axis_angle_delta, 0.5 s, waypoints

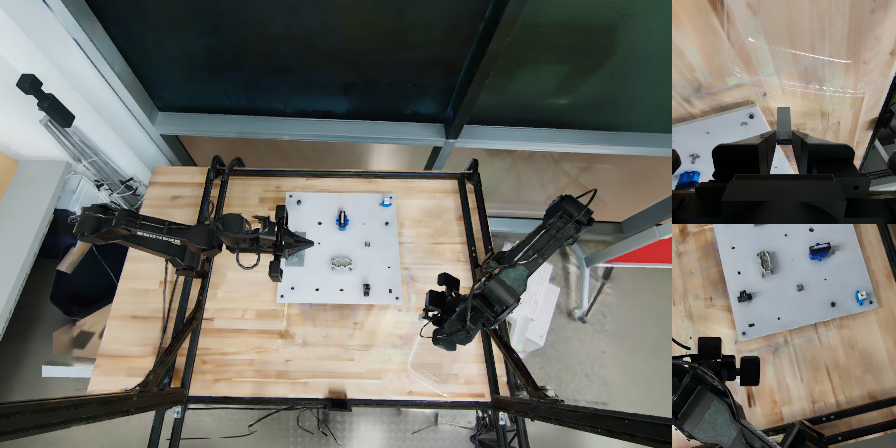R 231 146 131, 47 0 -88, 22 97 12, 16. Camera 477 290 1023, 0 -41 -91, -100 -2 1

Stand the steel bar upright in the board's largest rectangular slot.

position: 5.3 -7.9 -1.0; rotation: 0.17 -0.46 0.87 15.0; gripper: 0.0
